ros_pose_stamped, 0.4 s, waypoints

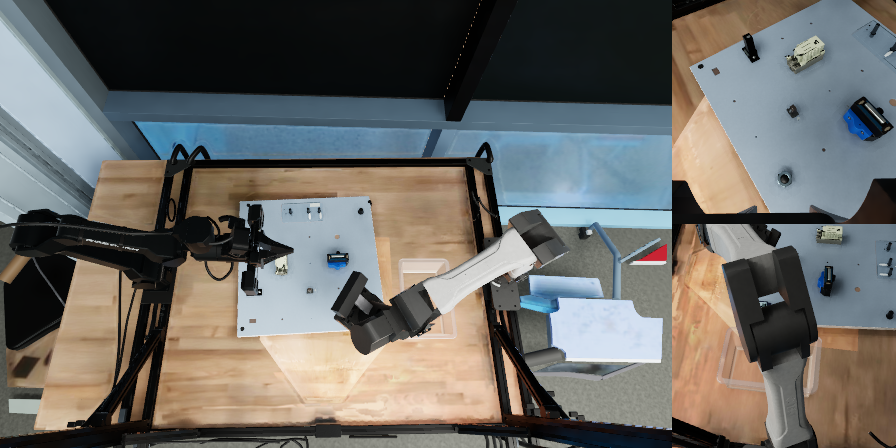R 402 130 127, 59 -34 -73, -51 -86 -1, 45. Camera 458 304 1078, -1 -39 -92, -100 0 1
pose: {position: {x: 0.4024, y: 0.1302, z: 0.1269}, orientation: {x: 0.898, y: -0.246, z: 0.354, w: 0.092}}
gripper: {position: 0.0449}

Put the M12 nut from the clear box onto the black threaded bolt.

finished: true
